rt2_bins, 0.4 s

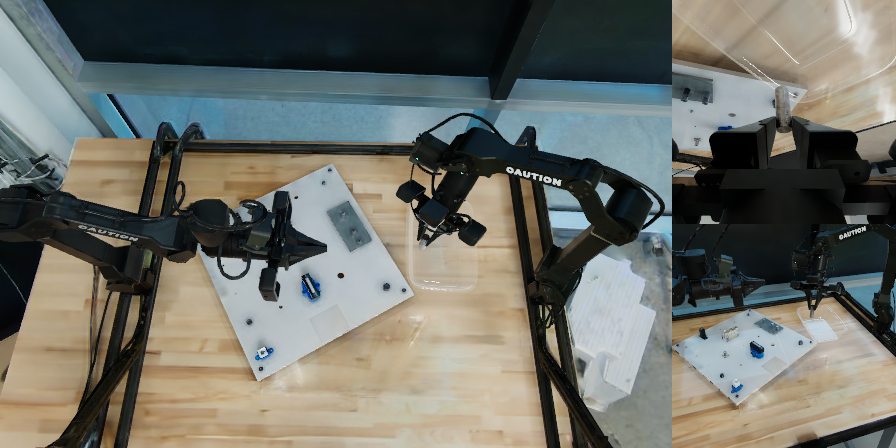R 283 -74 131, 31 47 -83, -78 63 6, 16. Camera 457 301 1037, 1 -41 -91, -100 -3 0

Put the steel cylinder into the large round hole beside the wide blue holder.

0 171 140 128 140 127 112 255
